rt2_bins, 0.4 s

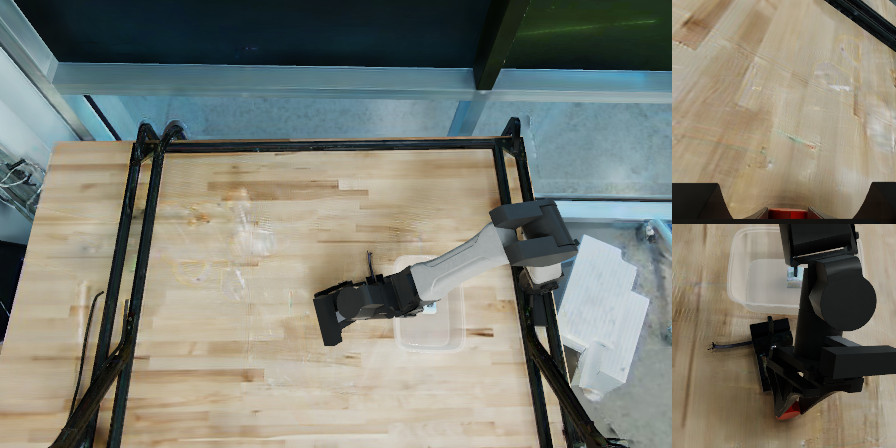R 462 44 27, 76 -12 -64, 23 -87 43, 32. Camera 446 316 1076, -1 -40 -92, -100 1 0

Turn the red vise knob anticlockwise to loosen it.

0 129 127 128 185 145 130 193
